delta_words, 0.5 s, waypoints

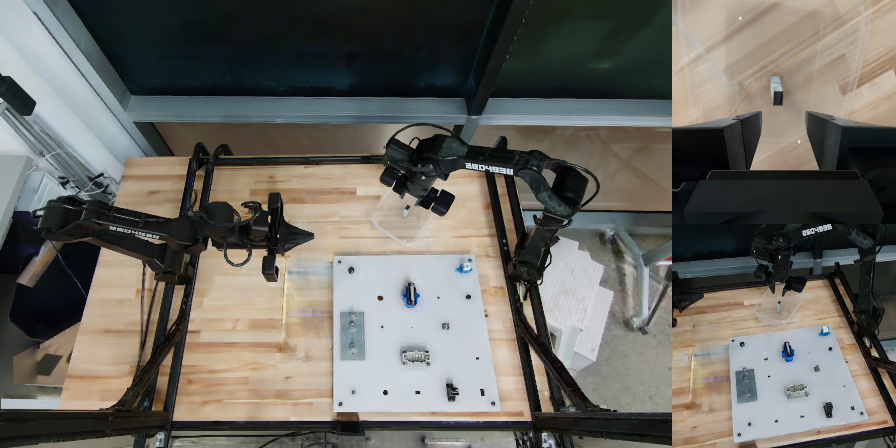R 177 915 505, -7 99 11, -85 -12 51, 34. Camera 1022, -2 90 43, 100 2 0

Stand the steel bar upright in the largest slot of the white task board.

R right 1 down 13 away 4 tipnear 7 cw 8 tipright 3 close 1
